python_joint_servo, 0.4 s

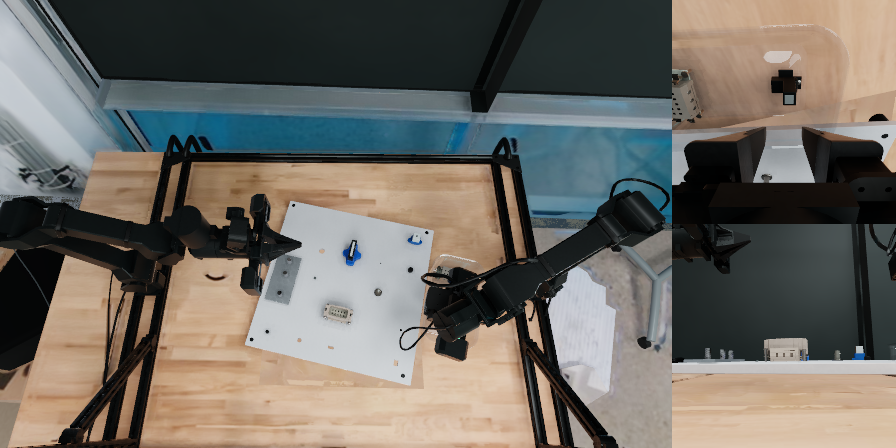R joints 29 76 47 -50 10 43, 229 92 79, 26 -7 -96, 26 97 0, 34. Camera 456 307 1022, 1 -42 -91, -100 -2 0
arm.servo_j([0.506, 1.330, 0.818, -0.867, 0.183, 0.752])
arm.gripper.move(0.034)

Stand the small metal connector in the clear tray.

arm.servo_j([0.174, 1.617, 1.103, -0.813, 0.117, 0.415])
arm.gripper.move(0.036)
